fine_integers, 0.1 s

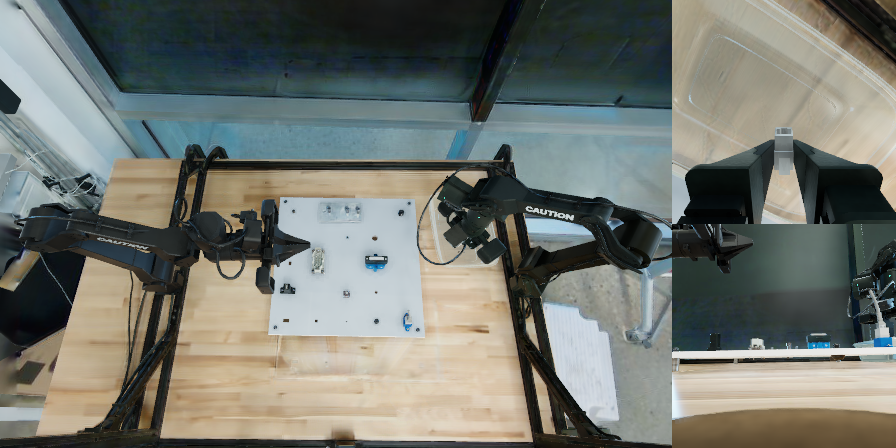R 152 -113 60, 1 -1 -100, -57 82 -1, 15. Camera 474 304 1031, 1 -43 -91, -100 -1 0
15211,-11325,5968,-9313,29949,-180,1527

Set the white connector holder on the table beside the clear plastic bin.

15444,-14347,9645,-8202,30189,-251,0
